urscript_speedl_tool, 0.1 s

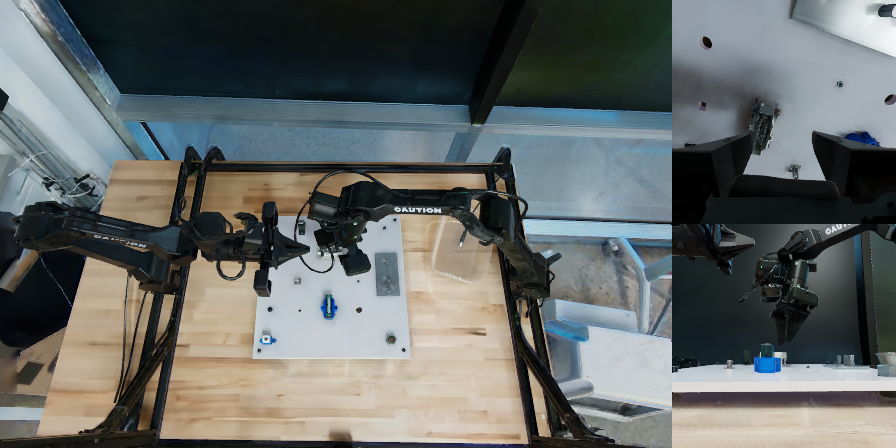R 10 956 371, -19 98 -11, 31 -4 -95, 55. Camera 1050, 0 91 42, 100 0 0

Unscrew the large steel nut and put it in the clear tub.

speedl(in_tool([0.055, 0.062, -0.013, 0.11, -0.03, 0.70]), a=5)
rq_move(91)
